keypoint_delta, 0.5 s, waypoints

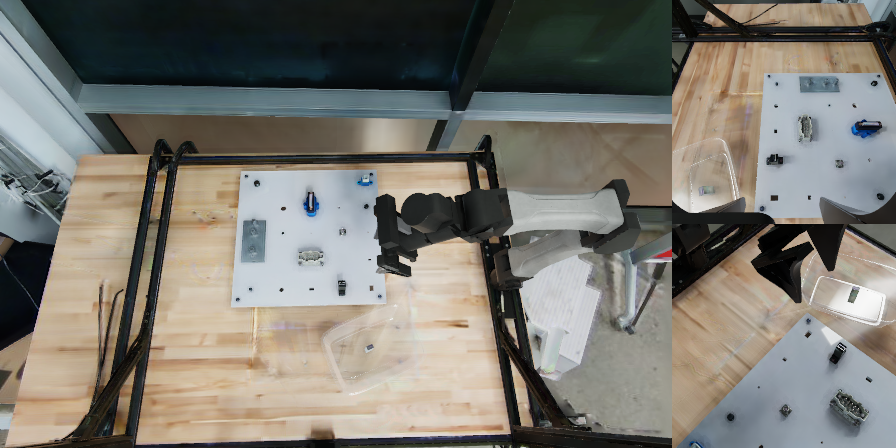R 110 838 296, -73 68 -2, -2 1 100, 74. Camera 1065, 2 92 40, 100 -2 0

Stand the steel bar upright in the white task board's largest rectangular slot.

R488505461509516551533525480
